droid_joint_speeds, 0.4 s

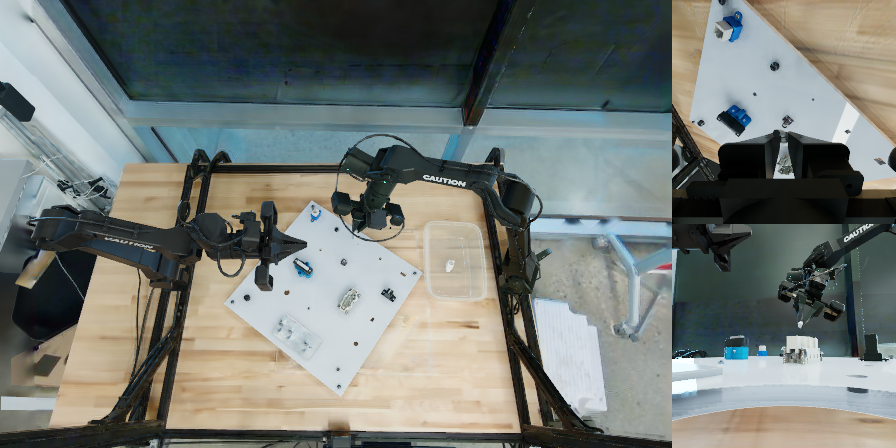R joints -26 115 96 -59 -29 -118, 422 -111 123, 37 36 -86, -92 -1 -40, 8. Camera 454 298 1027, 2 -42 -91, -100 -2 -2

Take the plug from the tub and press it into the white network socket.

[0.10, 0.09, 0.25, 0.13, 0.43, -0.35, 1.00]
